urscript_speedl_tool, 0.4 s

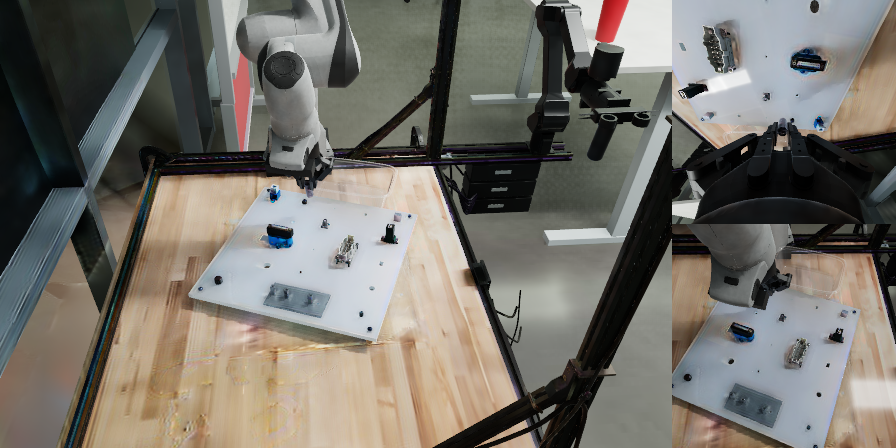R -64 701 1011, 7 94 35, -98 -1 21, 15. Camera 845, 0 63 78, 100 0 0

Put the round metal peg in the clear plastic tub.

speedl(in_tool([-0.162, -0.069, 0.103, -0.14, -0.44, -0.27]), a=5)
rq_move(255)
